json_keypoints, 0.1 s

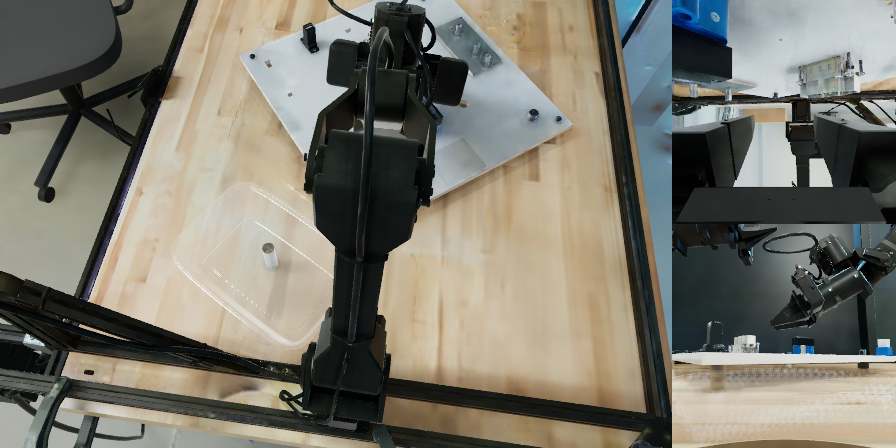R 482 -17 95, 87 -6 -49, 8 100 2, 46. Camera -122 -7 692, 47 7 -88, 14 -99 0
{"arm": {"points": [377.3, -10.4, 154.1, 479.3, -50.2, 94.8, 484.3, 16.0, 96.1]}}

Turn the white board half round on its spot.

{"arm": {"points": [395.2, 11.6, 158.4, 486.2, -46.5, 95.0, 503.8, 22.4, 97.0]}}
